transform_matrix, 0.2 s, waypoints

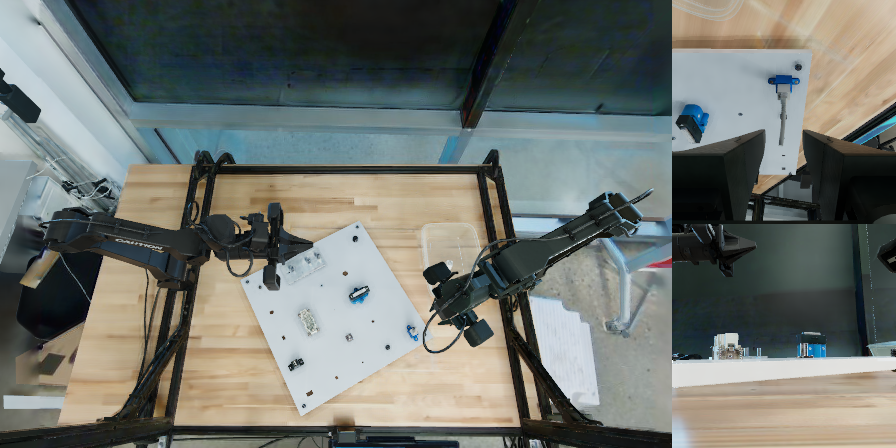R 247 124 156, 39 22 -89, -49 87 0, 29. Camera 478 300 1034, 1 -42 -91, -100 -1 0
matrix: -0.779 -0.488 0.395 0.247 -0.436 0.873 0.219 0.124 -0.452 -0.002 -0.892 0.156; gripper: 0.029

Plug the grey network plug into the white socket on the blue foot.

done
